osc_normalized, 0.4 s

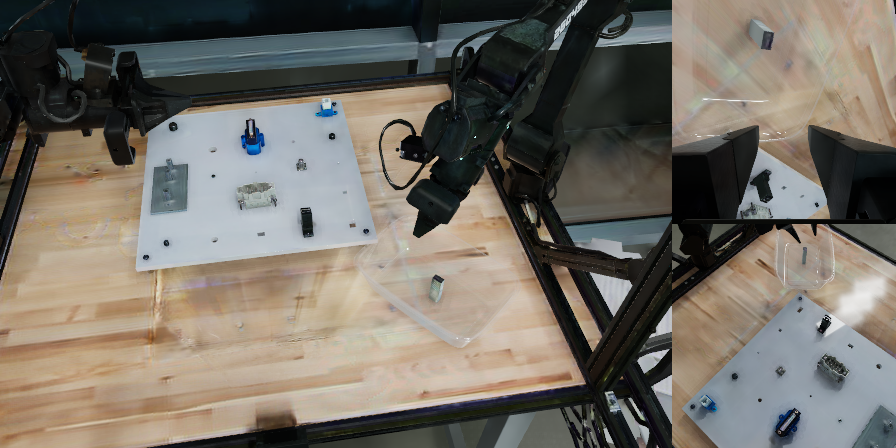R 230 157 137, 40 14 -90, 53 77 36, 34. Camera 431 701 759, -9 -67 -74, -99 14 0

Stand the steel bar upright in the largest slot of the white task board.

[-0.088, 0.092, -0.133, 0.127, 0.213, -0.058, 0.16]
